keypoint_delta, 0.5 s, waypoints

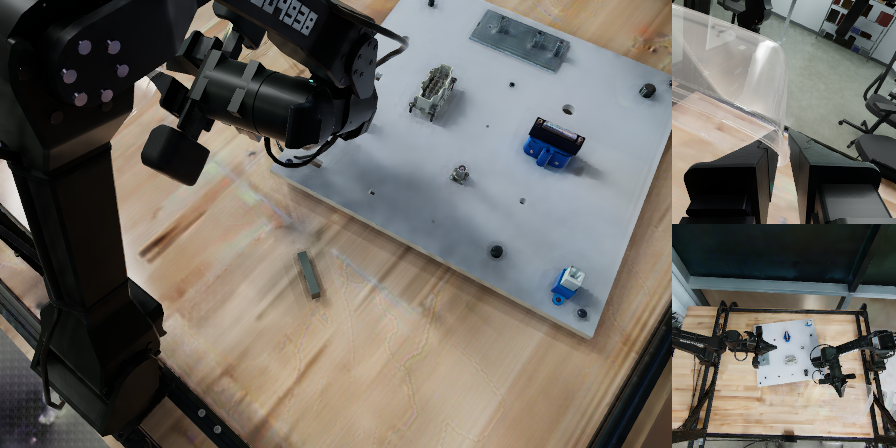R -179 404 379, -86 19 47, 39 -34 85, 6. Camera 551, 1 89 46, 100 -1 0

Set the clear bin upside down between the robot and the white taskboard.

R500516499503492508500498498
